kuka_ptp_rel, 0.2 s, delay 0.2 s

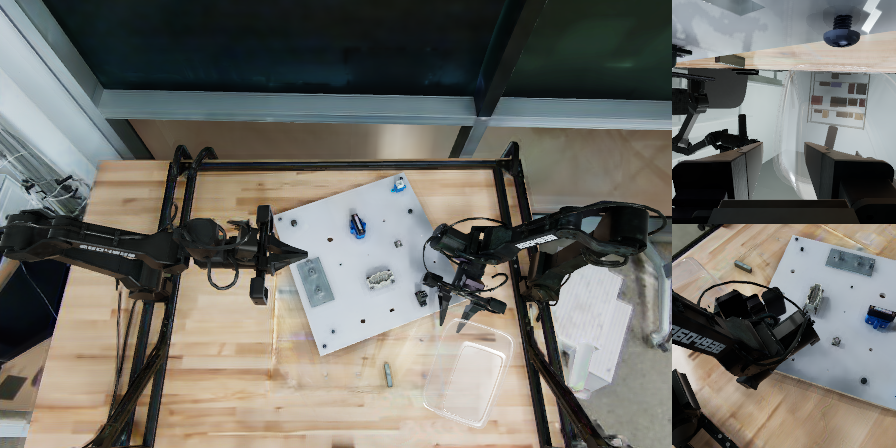R joints -19 84 18 -5 -77 -75, 226 100 98, 39 90 -22, -92 38 -7, 34. Camera 474 298 1065, 1 -42 -91, -100 0 0

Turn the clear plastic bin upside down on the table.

PTP_REL {A1 -5.92, A2 4.16, A3 1.20, A4 -9.14, A5 0.92, A6 -11.17}
GRIP(36.1)
